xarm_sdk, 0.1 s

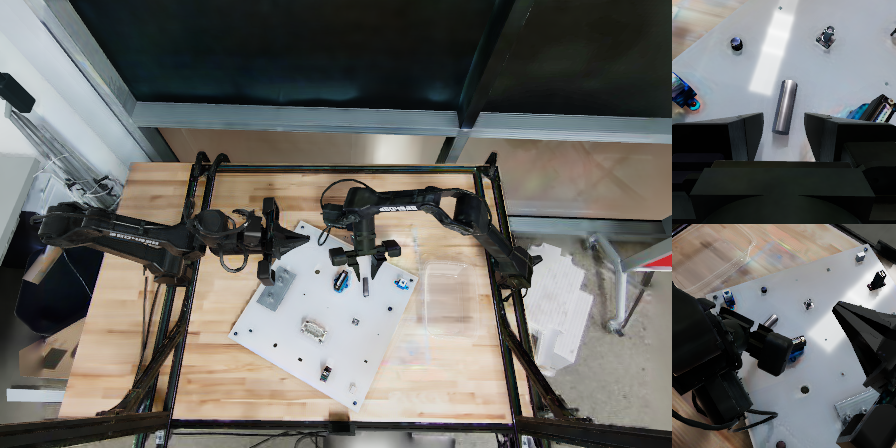R 395 10 63, -7 67 -74, 97 21 9, 33. Camera 469 303 1037, 1 -42 -91, -100 -1 0
arm.set_servo_cartesian([395.4, 9.6, 62.5, 172.9, -41.9, 106.8])
arm.set_gripper_position(353)

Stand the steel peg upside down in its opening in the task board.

arm.set_servo_cartesian([395.7, 9.8, 54.3, 179.8, -47.8, 92.4])
arm.set_gripper_position(366)
